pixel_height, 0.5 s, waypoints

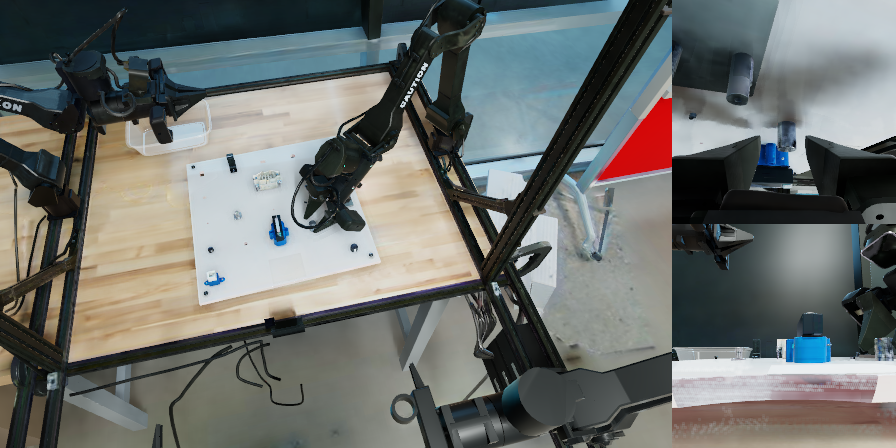R -51 789 543, -57 74 -36, 53 0 -85, 37. Camera 838, 0 83 56, 100 0 0

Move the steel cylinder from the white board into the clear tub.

R314226036500499500501
